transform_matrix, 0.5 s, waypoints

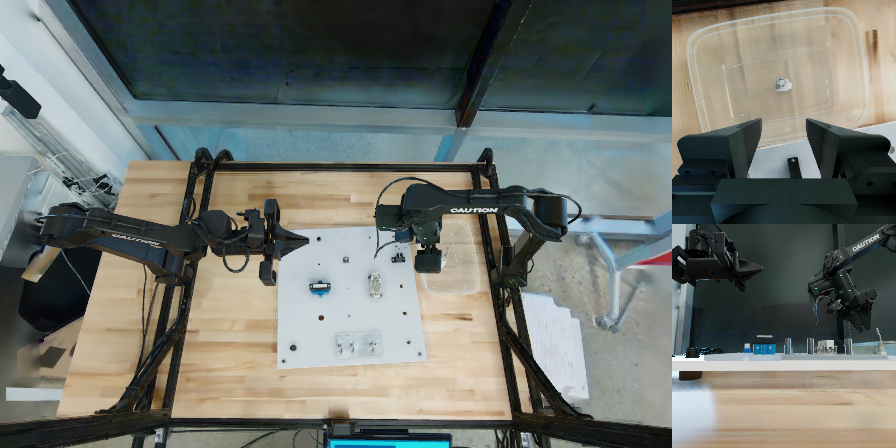R 216 -51 112, -35 6 -93, 13 99 1, 44. Camera 473 297 1017, 0 -42 -91, -100 -1 0
matrix: -0.925 0.133 -0.355 0.216 0.119 0.991 0.060 -0.051 0.360 0.013 -0.933 0.112; gripper: 0.044

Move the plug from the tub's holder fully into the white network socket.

matrix: -0.889 0.145 -0.435 0.199 0.127 0.989 0.070 -0.050 0.441 0.007 -0.898 0.097; gripper: 0.035
